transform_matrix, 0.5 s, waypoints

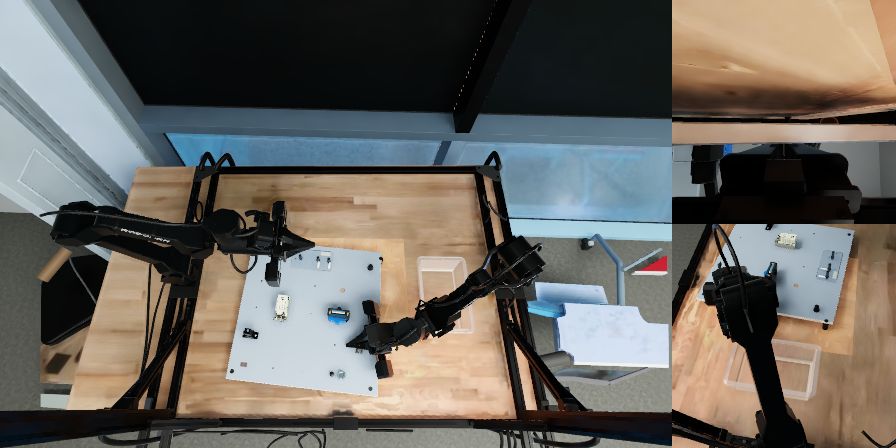R 440 191 42, 90 17 -40, -19 98 -1, 0. Camera 469 334 1036, 1 -44 -90, -100 -2 -1
matrix: -0.387 -0.186 0.903 0.440 -0.083 0.983 0.167 0.191 -0.918 -0.010 -0.396 0.042; gripper: 0.000

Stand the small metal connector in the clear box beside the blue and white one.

matrix: -0.386 -0.200 0.901 0.442 -0.088 0.980 0.180 0.202 -0.918 -0.009 -0.396 0.042
